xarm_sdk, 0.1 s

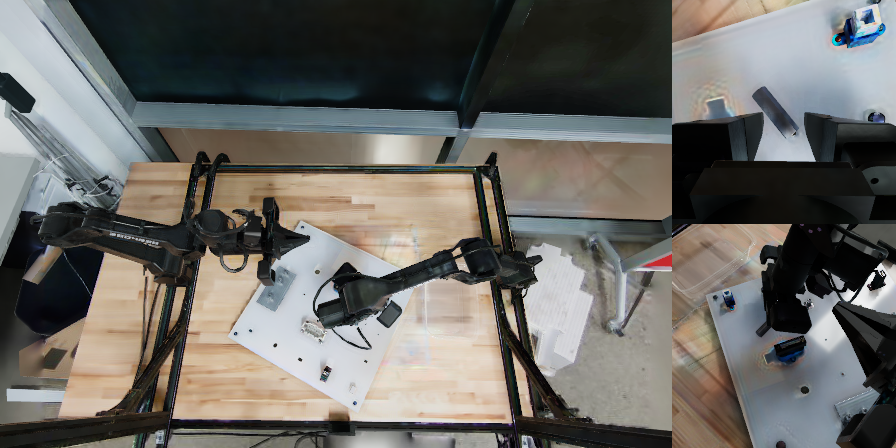R 390 44 62, -11 -41 -91, -77 61 -18, 33. Camera 469 303 1037, 1 -42 -91, -100 -1 0
arm.set_servo_cartesian([389.7, 44.0, 61.8, -168.8, -22.5, -132.9])
arm.set_gripper_position(353)

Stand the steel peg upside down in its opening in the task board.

arm.set_servo_cartesian([382.9, 36.4, 65.7, -174.9, -12.5, -157.4])
arm.set_gripper_position(366)
